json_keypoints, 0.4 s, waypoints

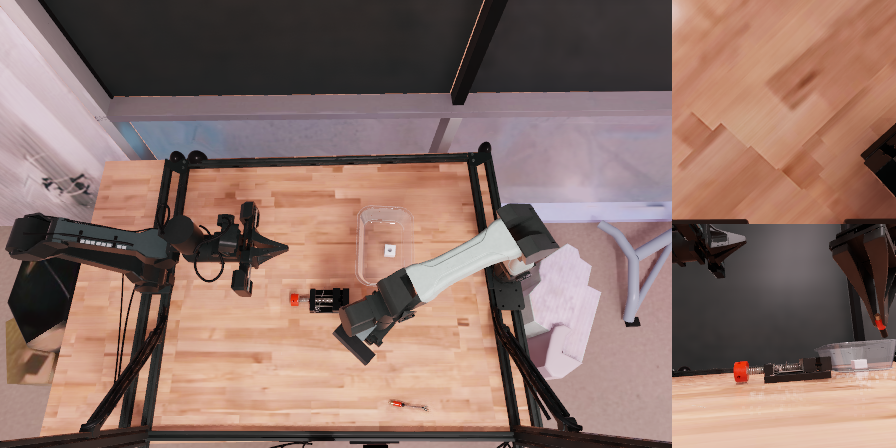R 335 116 83, 16 7 -99, 72 -69 6, 8. Camera 441 312 1067, 0 -40 -92, -100 1 0
{"arm": {"points": [316.1, 107.4, 200.9, 324.7, 125.9, 81.9, 344.8, 106.7, 83.6]}}

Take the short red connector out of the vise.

{"arm": {"points": [318.4, 145.6, 172.6, 296.6, 131.9, 55.0, 312.1, 119.3, 55.3]}}
